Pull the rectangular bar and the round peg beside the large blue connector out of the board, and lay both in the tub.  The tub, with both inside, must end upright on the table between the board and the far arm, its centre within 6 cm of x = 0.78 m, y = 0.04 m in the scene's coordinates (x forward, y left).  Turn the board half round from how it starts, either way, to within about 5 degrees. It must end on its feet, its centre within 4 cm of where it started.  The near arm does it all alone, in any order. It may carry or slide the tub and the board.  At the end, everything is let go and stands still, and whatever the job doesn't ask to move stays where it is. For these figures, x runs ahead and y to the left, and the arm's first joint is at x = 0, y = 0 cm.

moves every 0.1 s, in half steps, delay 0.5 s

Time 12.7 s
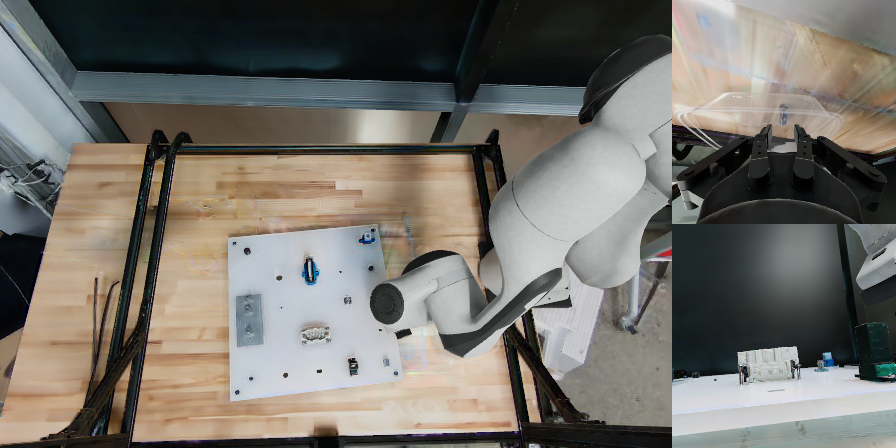C566 R572748311552583520466499594036e603598326

R402478371485522544505
R411506381485522544505
R419528393486524541500
R447546427489520530500
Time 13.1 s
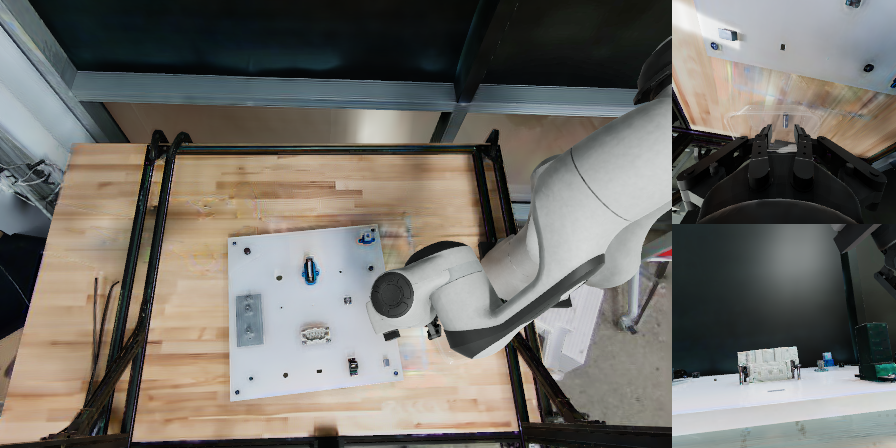C566 R557734301534593512471498596036e616596328

R471556457493514522500
R489544481498508513500
R499528496498506507500
R503512503
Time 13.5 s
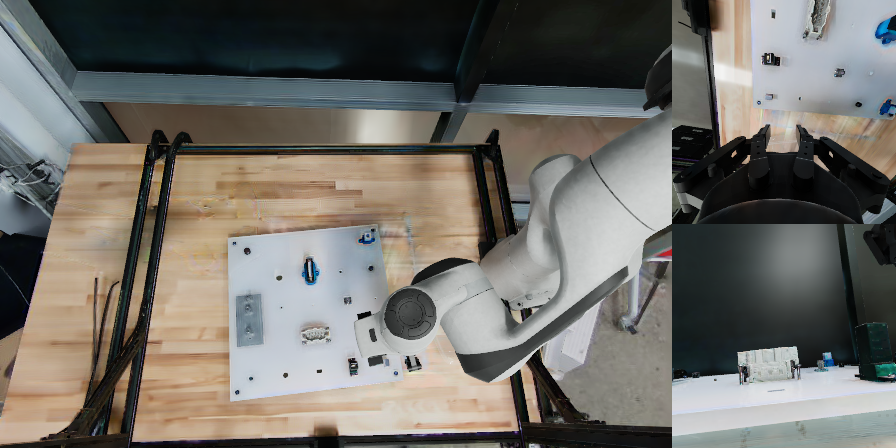C566 R541732284510599503482499598041e615596327

R502502506
R504500507
R504500507
R505500509
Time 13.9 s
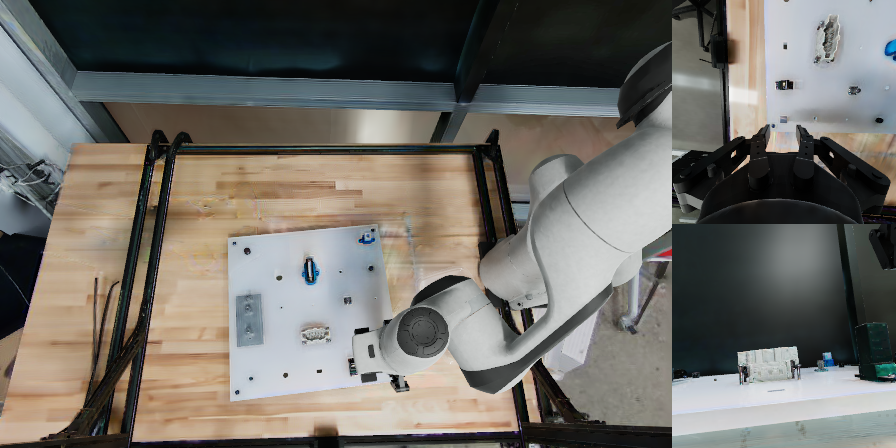C566 R537739278501600500487500599041e609597324

R505498506
R502496506
R501494504
R500494503
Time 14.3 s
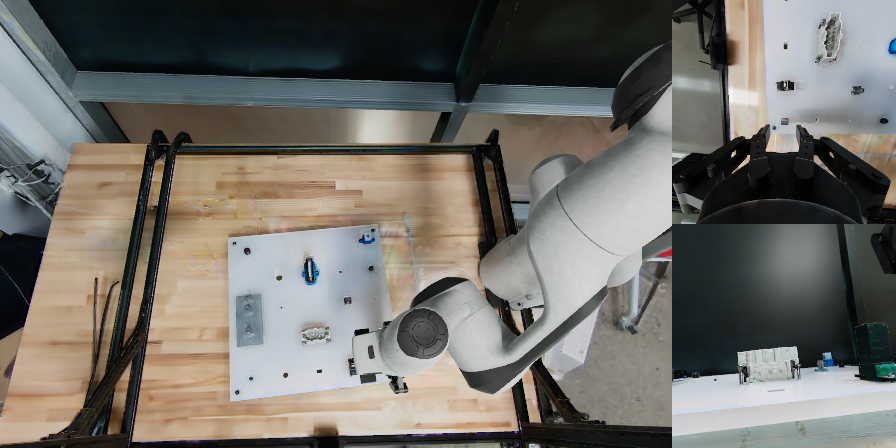C566 R537739278501600500488500599041e608597323

R500496503
hold
hold
hold
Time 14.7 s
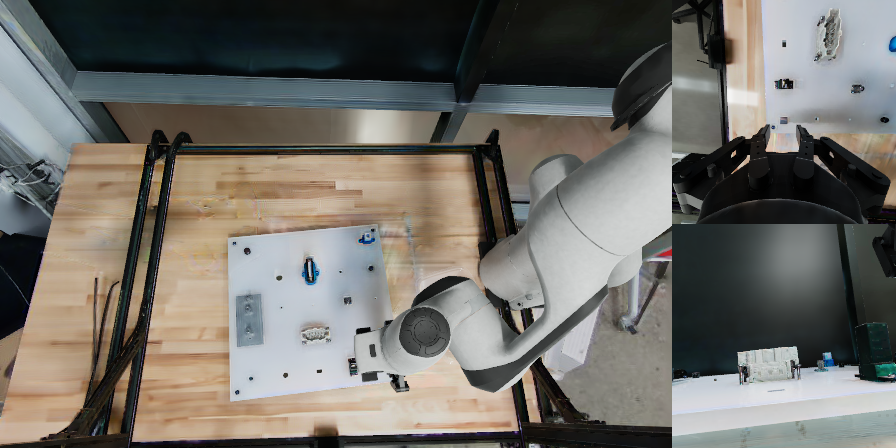C566 R538740278500600500488500599041e608597323

hold
hold
R500516500
R500532497
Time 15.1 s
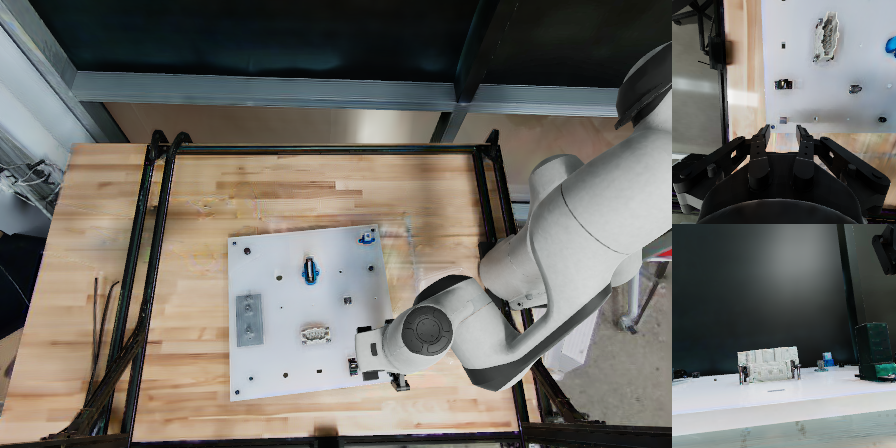C566 R538739279499600500488500599041e609597324

R499554496
R498572494500498497500
R498574494
R495570494
R493554492
R491540492
R489526491499502498487
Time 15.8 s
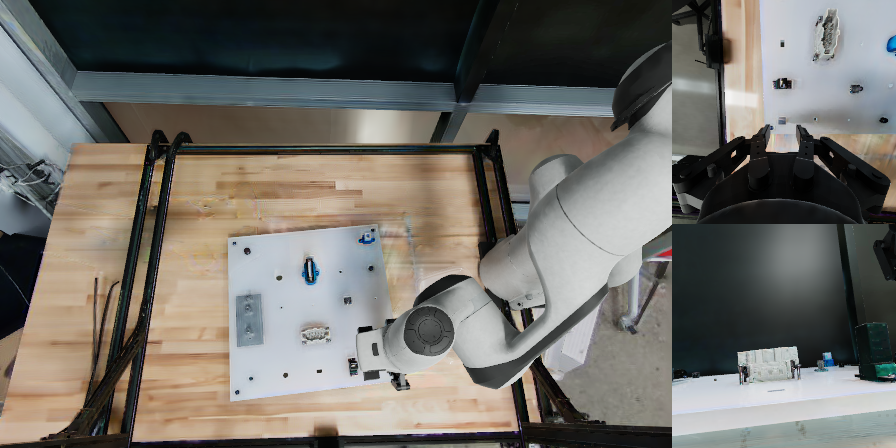C566 R538743279498600501488499599041e606597323

R487516490499502498487
R487510490499500498489
R487508490
R487508490
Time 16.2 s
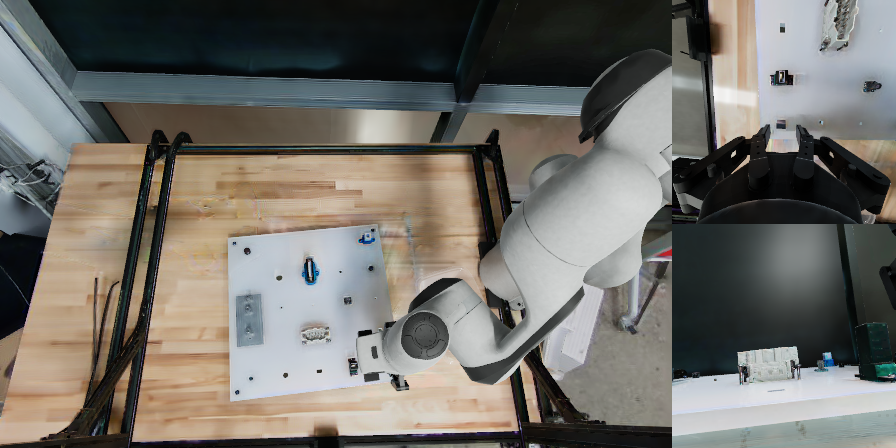C566 R539750279500600501487499599041e598599321

R487510490
R488510492
R492508494
R495506497
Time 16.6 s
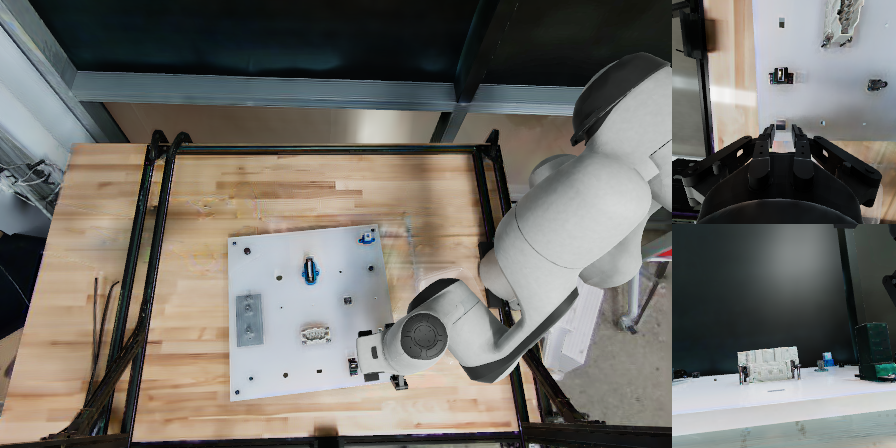C566 R539751279500600501487499599028e596600320

R497504497
R502500499498500501472
R502498499498500501472
R503496500500500500475
R504496502500500500484
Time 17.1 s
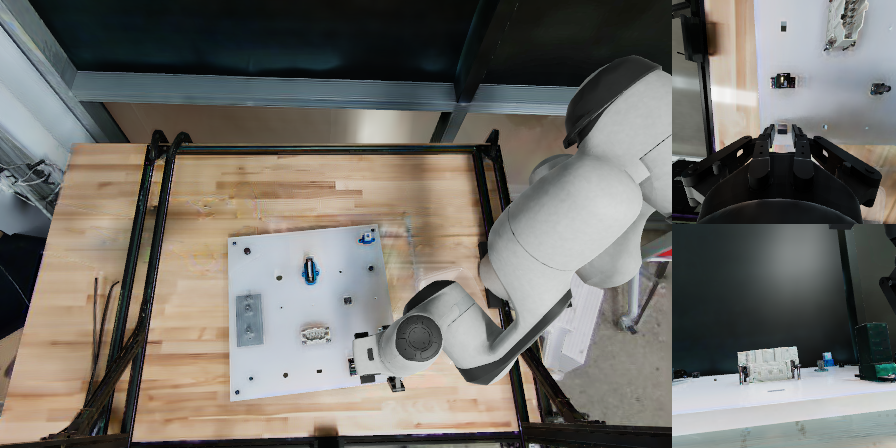C566 R538752278501600500488500599028e594600320

R504496502500500500485
R504496502500500500485
R504496502
R504496502
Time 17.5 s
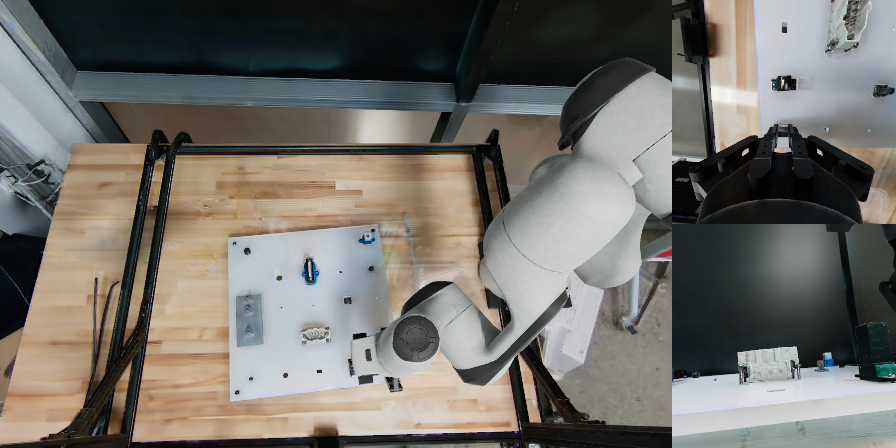C566 R537753278500600500488500599016e593601320

R504496502
R504496502
R504484502
R504472502
R504456502
R504444502
R504436502
R505434503
R515418508502496496490
R526404512502494490490
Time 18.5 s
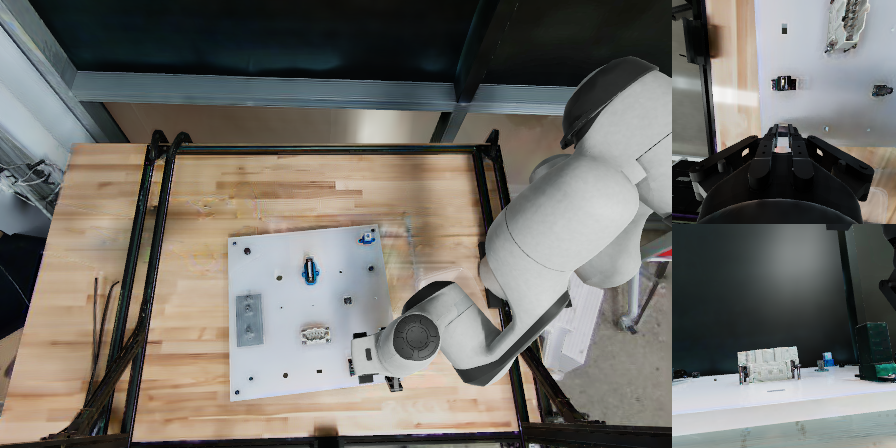C566 R537751278500600499488501599016e596600320

R567412532506486471490
R604422545508476454490
R632452555512470440490
R643478562515468432490
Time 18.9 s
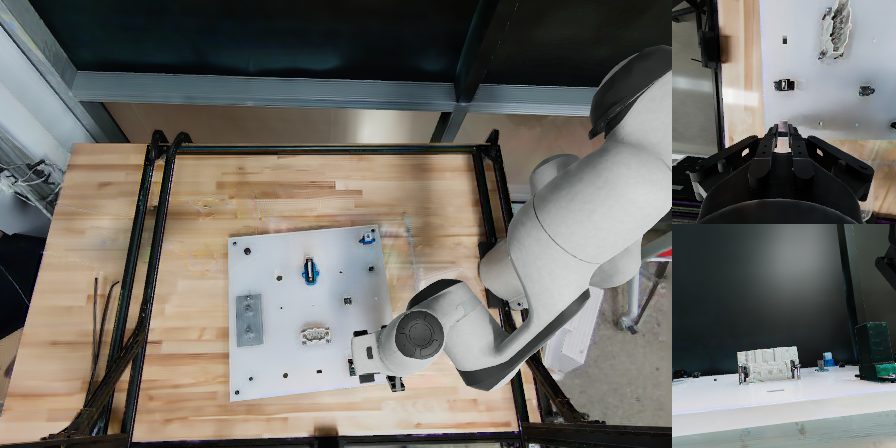C566 R537743278501600500488500599016e605598323

R635496558516468433490
R624506552517470437490
R594506538514478451490
R569508528513482463490
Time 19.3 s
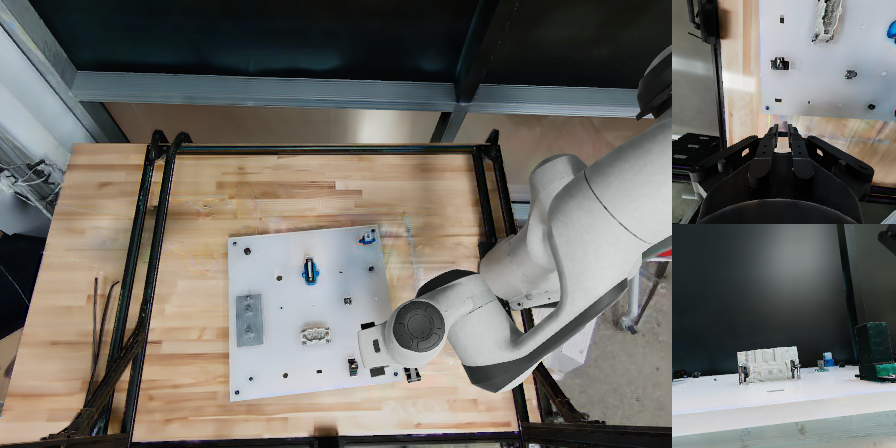C566 R550733285519598506478498598016e616596326

R537504516509488477490
R516502510505492485490
R502498506505496490490
R495496504505496493490
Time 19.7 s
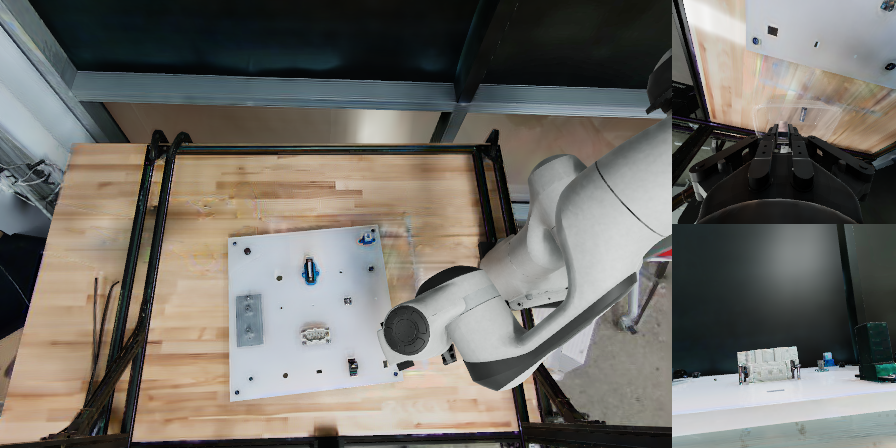C566 R570732294546587518464500593016e617596327

R494494502505496496490
R494494502505496496490
R493496501
R494498500
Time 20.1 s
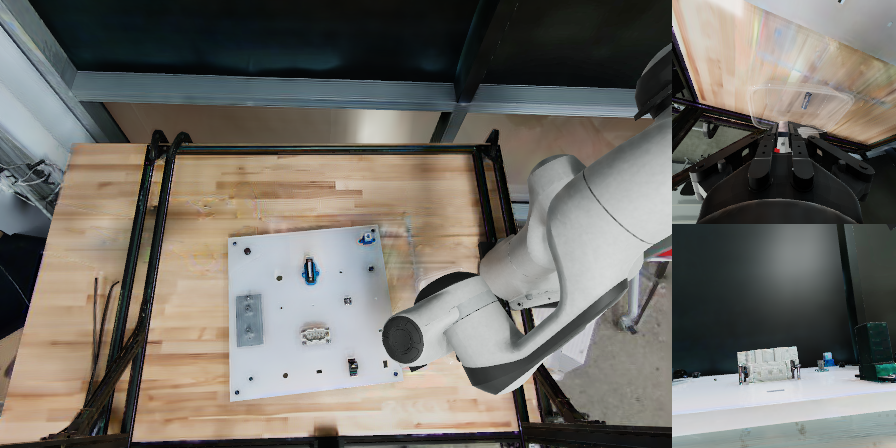C566 R575733295552582522460501592016e614596326

R496500498
hold
hold
hold
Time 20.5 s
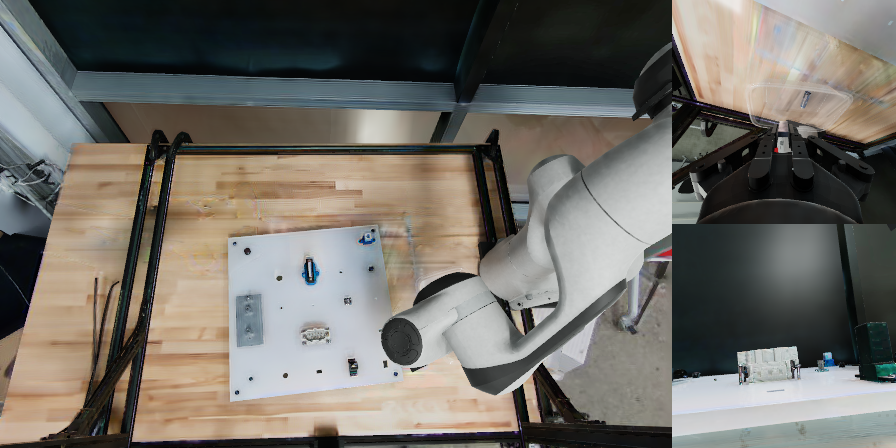C566 R575733296553581524459500591016e614596326

hold
hold
R507510502
R510524502
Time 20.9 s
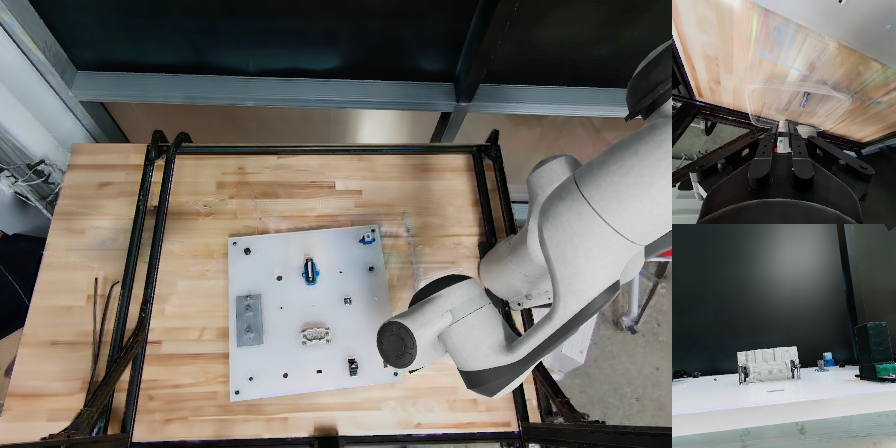C566 R574733296554581524458501591016e612596325

R521552506
R529578509
R535598510
R536606511
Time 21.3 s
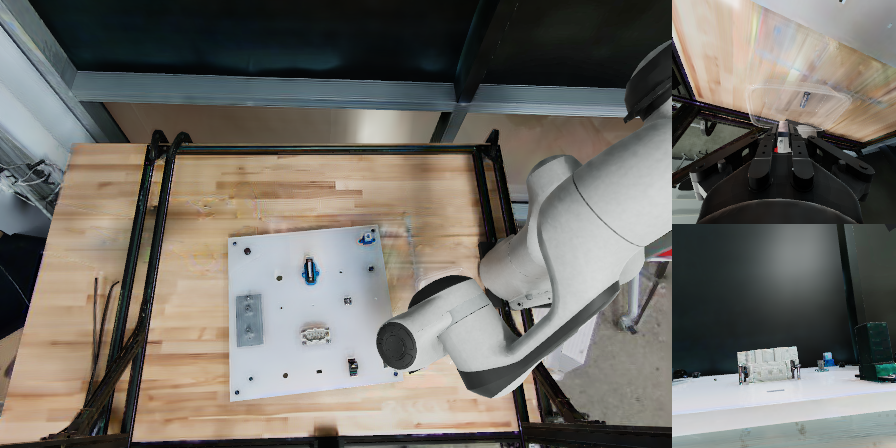C566 R574733296554581525459500591016e611596325

R528592508
R520574504
R508548501
R504528499
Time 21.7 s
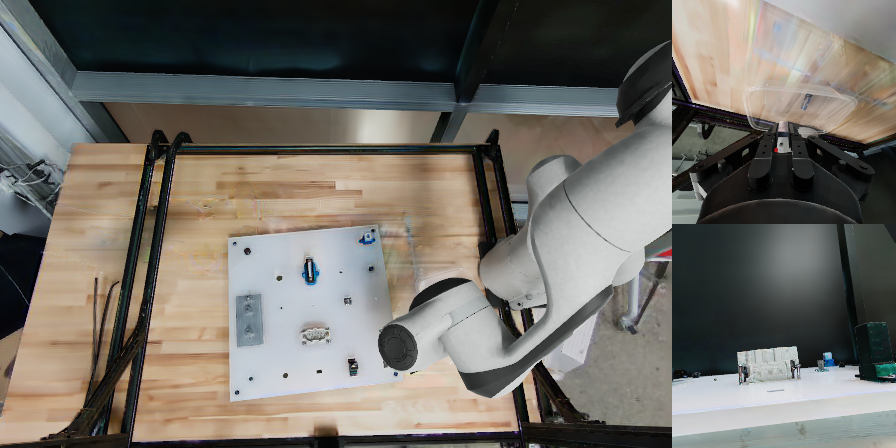C566 R577740296554580525459500591016e607597323

R500516497498502504521
R497510497497502505521
R497508497497500505521
R497508497497500505512
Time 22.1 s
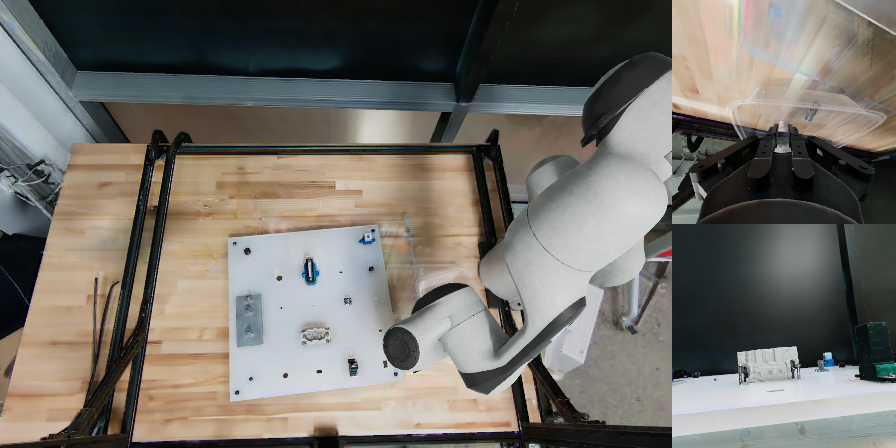C566 R580750298555579525459500591016e599599320

R500508500
R504506502
R505504503
R504502505
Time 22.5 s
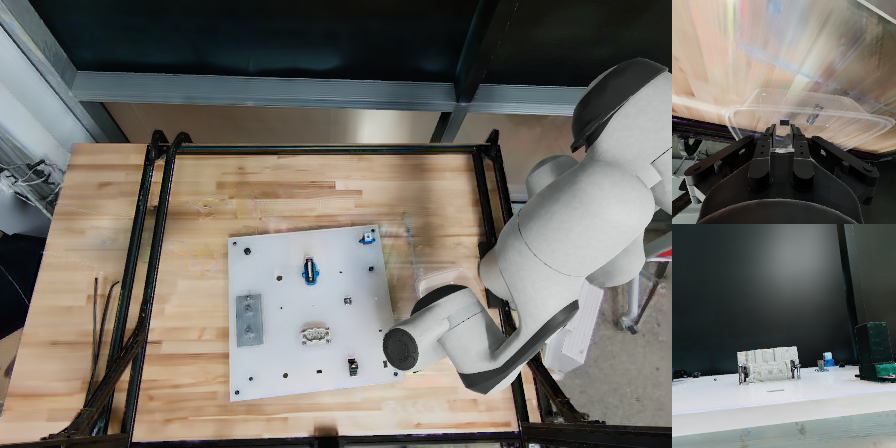C566 R580752297555580525459500591033e597600319

hold
hold
hold
hold
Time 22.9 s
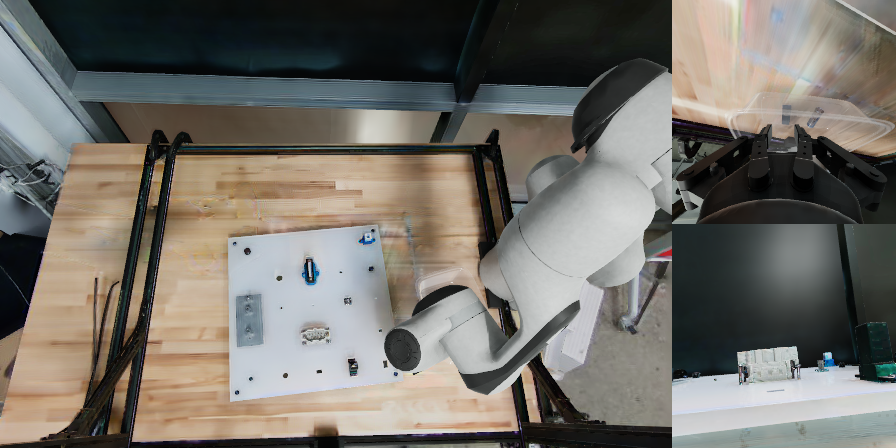C566 R580752297554581525458500591036e597600319

R495486497501508504500
R490474495505514509500
R479444491511532519500
R470416489516546528500
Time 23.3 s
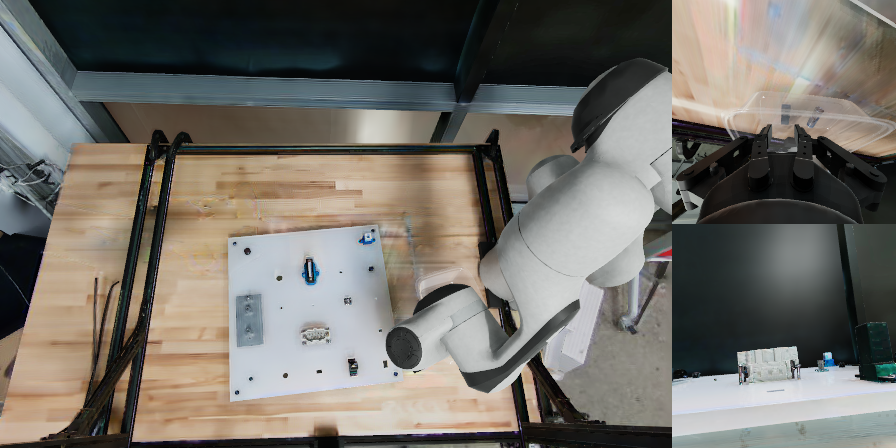C566 R580753298554581524459500591036e597600319

R468406493519562531500
R467406499520572533500
R473426505520580533500
R475448511519584531500
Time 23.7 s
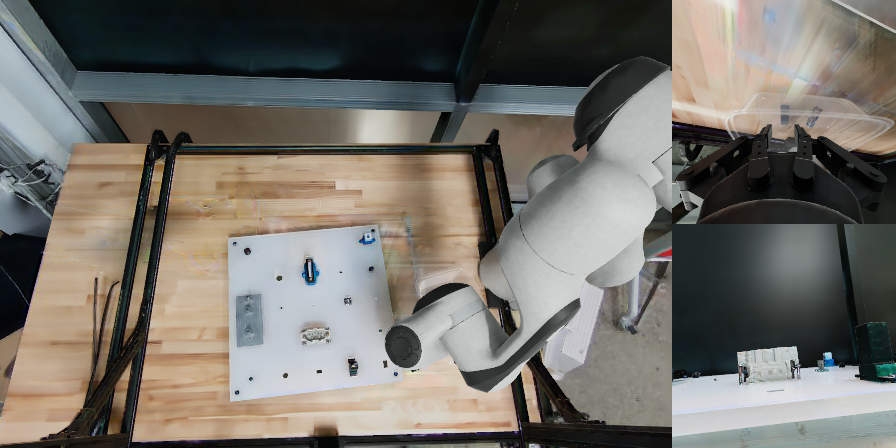C566 R578751297552582523465496594036e600599321

R481466514519586528500
R479480513518586527500
R476490512518588527500
R475496511519588526500
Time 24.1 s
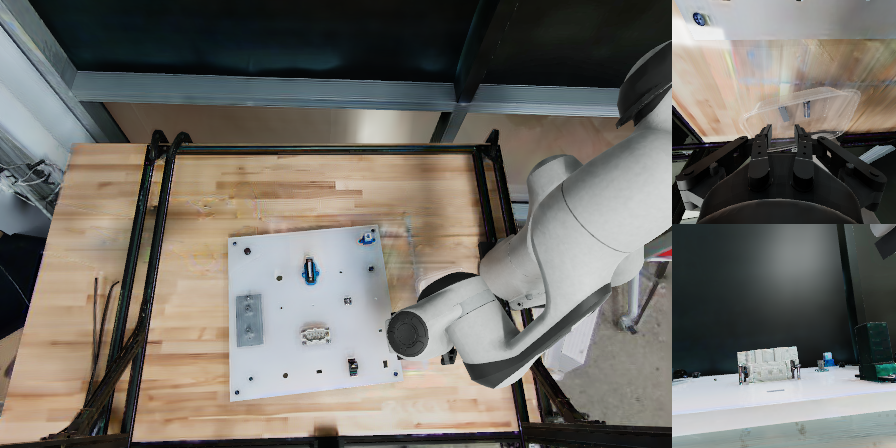C566 R571741295544589515499483599036e613596325

R475500511522588523500
R475502511524586522500
R475504508526582517500
R477504507525578513500
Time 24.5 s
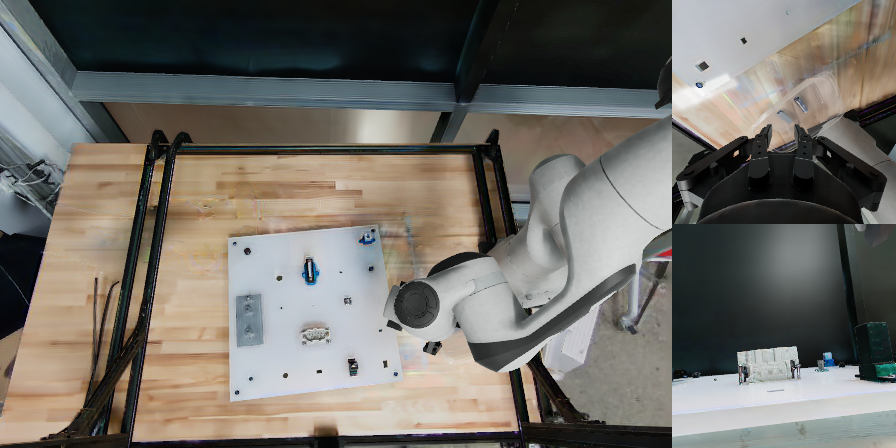C566 R567737297536593507544477587036e623596329

R483502504521562509500
R485502505515546505500
R490500501510526502500
R492500499506514500500
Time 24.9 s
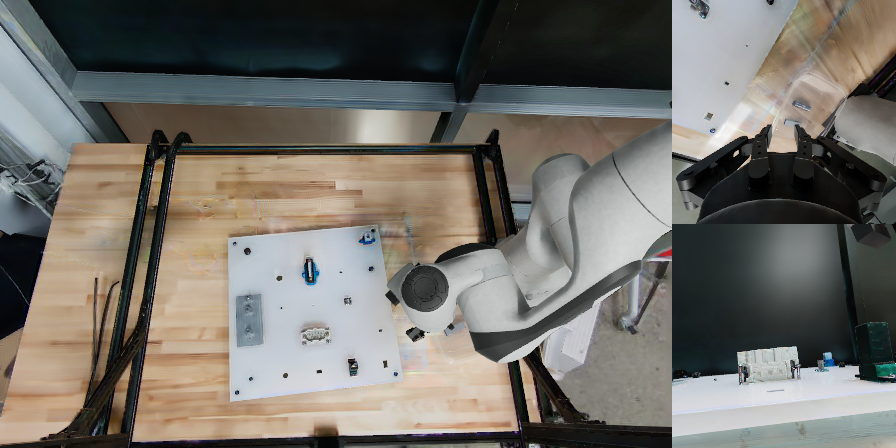C566 R563738299527596505579474556036e626596328

R493500498503506500500
R495500497
R495498497
R495500497
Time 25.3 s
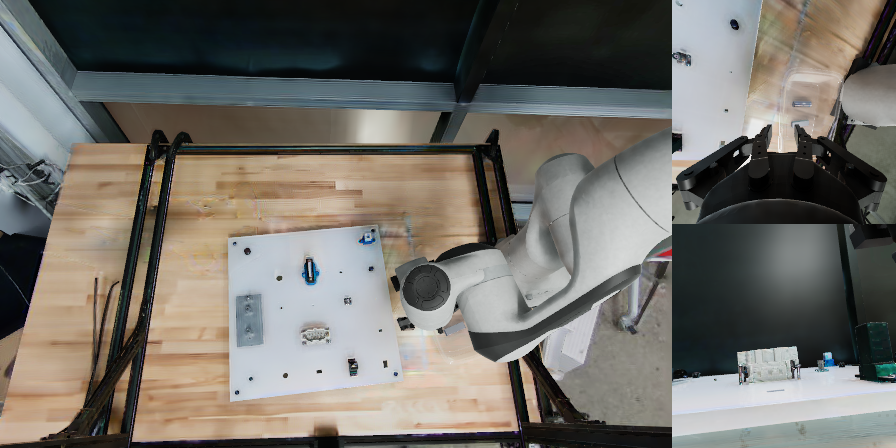C566 R561738300525597506592474530036e627596326

R495500497
R496500495
R496500495
R498500494
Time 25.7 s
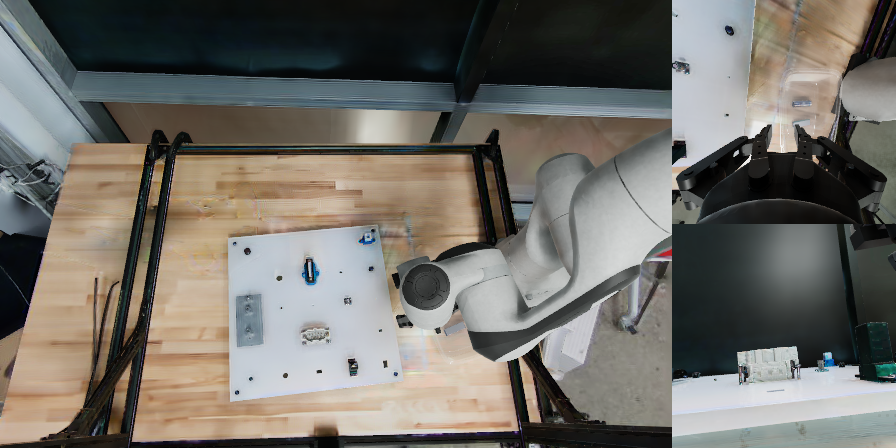C566 R561738300525597506593474527036e627596326

R499500496
hold
hold
hold
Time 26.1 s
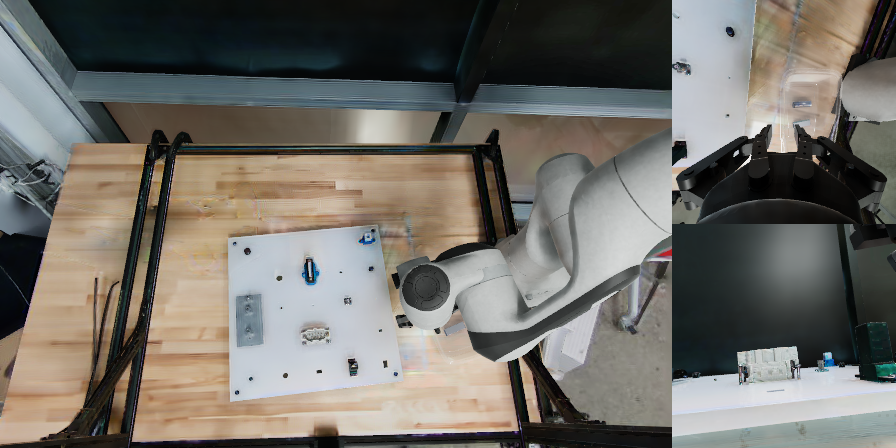C566 R560738300525597507593474527036e626596326

hold
hold
R505516503
R511536506500502500500
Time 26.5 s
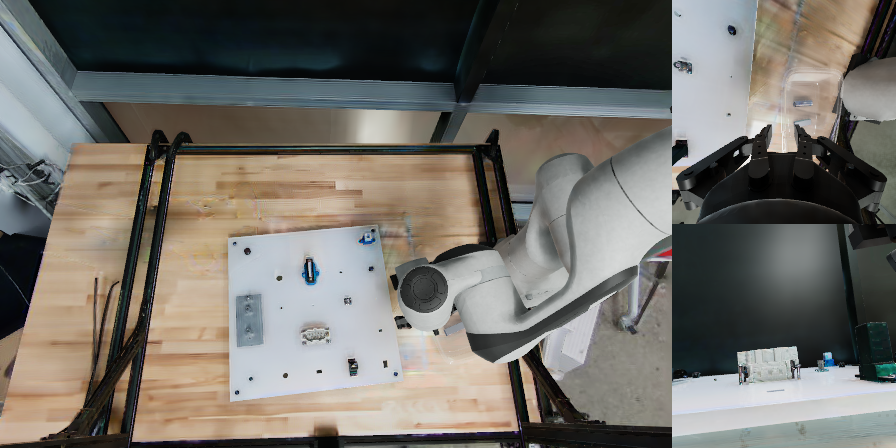C566 R560738300525597507593474527036e625596326

R516560510
R523578514500504500500
R526580515502504499492
R525572513502502499492
R518552511500502500489
R511536509500502500495
R506522510500502500490
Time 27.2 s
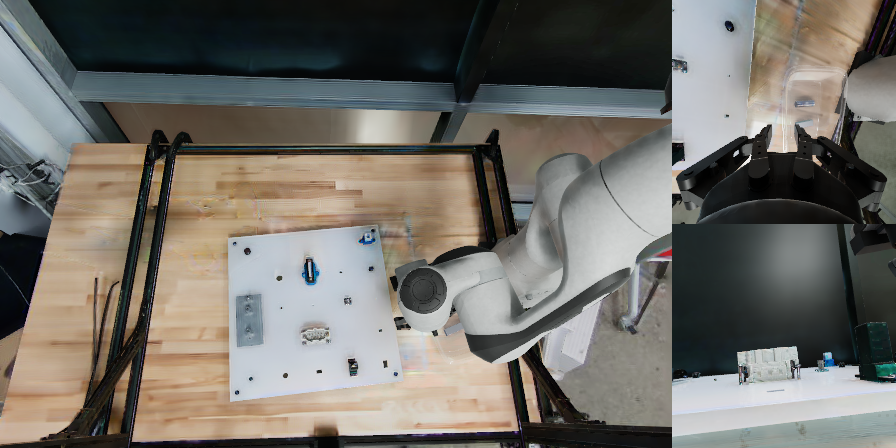C566 R561744300525597506593474526036e620596325

R504512510501500502494
R501506510
R499504508
R499502508
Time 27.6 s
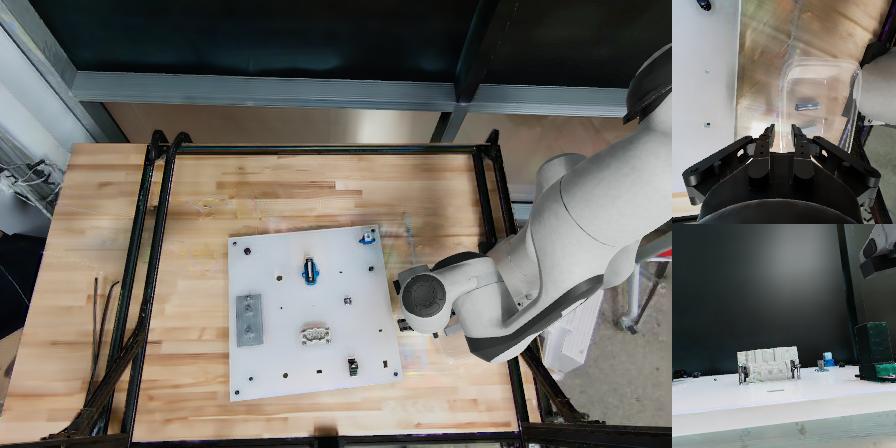C566 R564752301526596506593473525023e610596324

R499502508
R502502509
R502502509
R504502507
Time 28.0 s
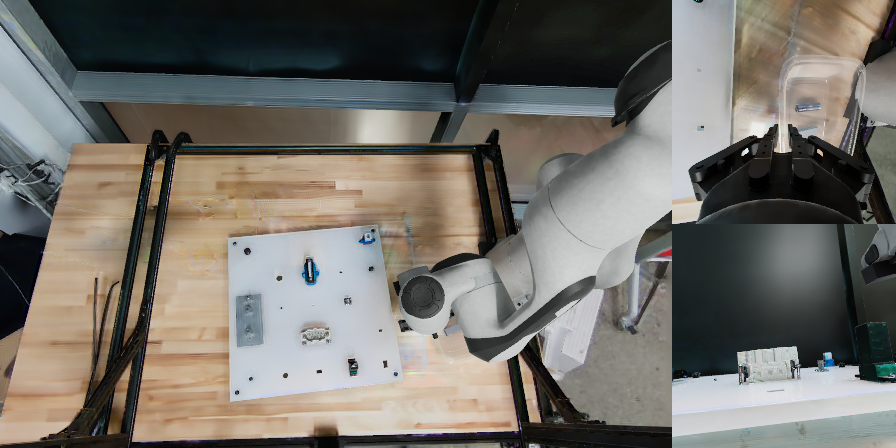C566 R564753301526596507593473525017e608597324

R503500503
R501500502498500501484
R500498500498500501484
R500498500498500501486
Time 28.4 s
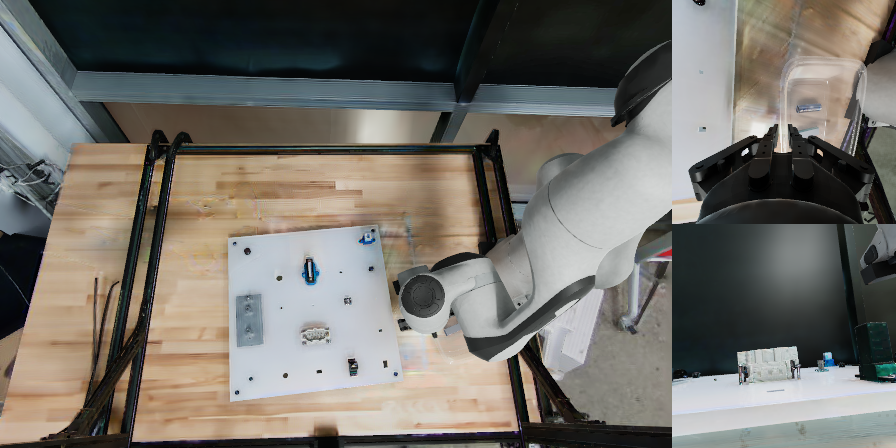C566 R564754301526596507593473525017e608597324

R500498500500500500491
R499496498498500501494
R499496498500500500494
R499496498500500500494
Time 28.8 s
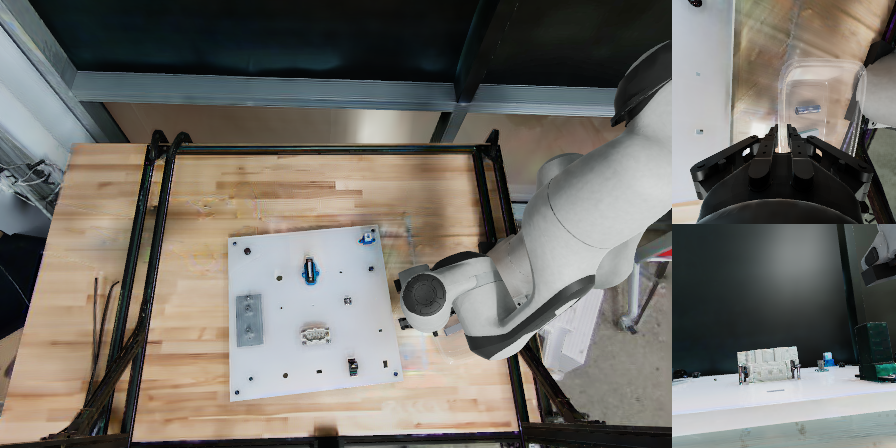C566 R564754302525596507593474525010e608597324

R499496498
R499496498
R499496498
hold
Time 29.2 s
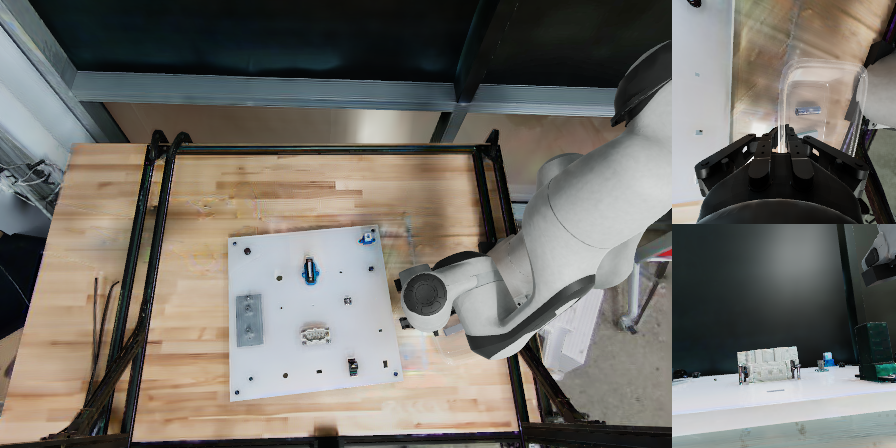C566 R564754302525597507593474525007e608597324

R500486497500500494494
R502474499501500492494
R496444498502500487494
R486418496502500487494
R470378496501500489494
R459346498501498492494
R427348505499476493494
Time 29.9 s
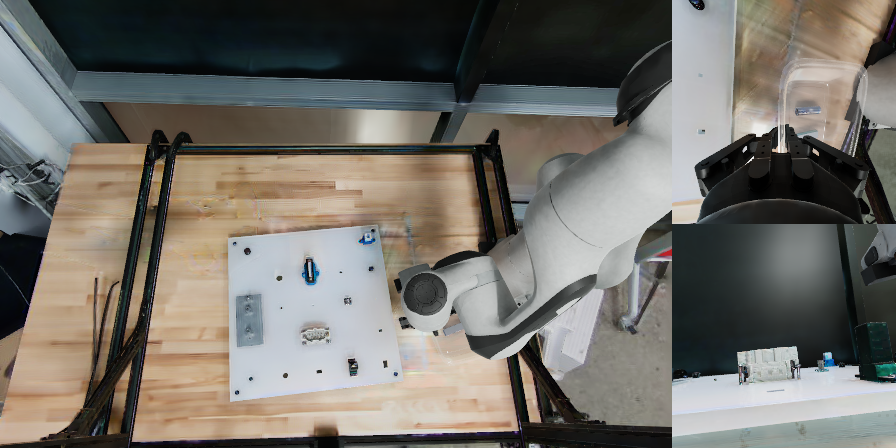C566 R564753302526596507593473525007e610597324

R401362511499454496494
R378410521500430497494
R366454528500418494494
R362488529502412490494
